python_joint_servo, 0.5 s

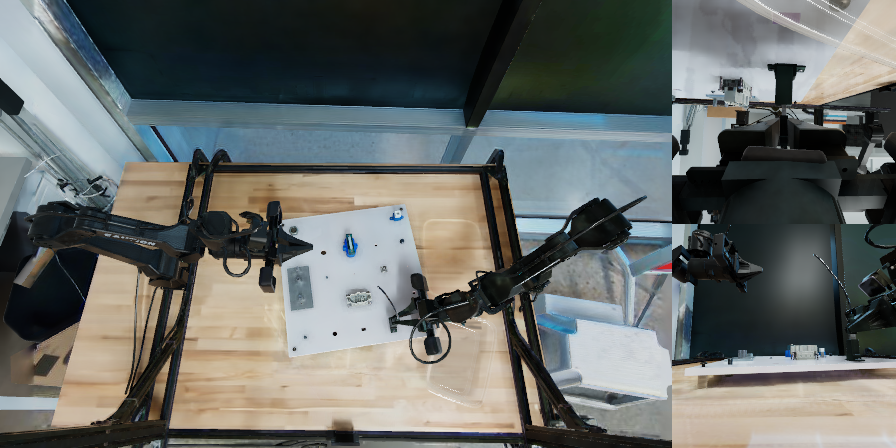R joints 27 83 17 39 18 7, 335 107 91, 88 10 -46, -12 99 -3, 7. Camera 480 287 1034, 0 -42 -91, -100 0 0
arm.servo_j([0.464, 1.453, 0.297, 0.673, 0.322, 0.117])
arm.gripper.move(0.007)

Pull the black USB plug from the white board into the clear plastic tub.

arm.servo_j([0.466, 1.423, 0.309, 0.652, 0.325, 0.118])
arm.gripper.move(0.000)
